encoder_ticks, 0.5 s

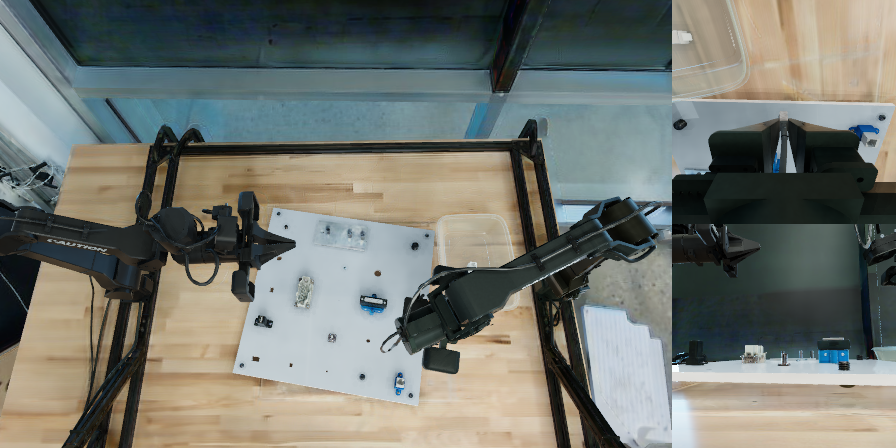R joints 24 94 72 -68 6 34, 270 99 113, 5 -10 -99, 17 98 -9, 8. Camera 438 296 1039, 3 -40 -91, -100 -1 -3
2319,3112,2868,1272,2121,2431,8

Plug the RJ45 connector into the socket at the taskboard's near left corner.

2426,3253,3025,1251,2185,2538,0
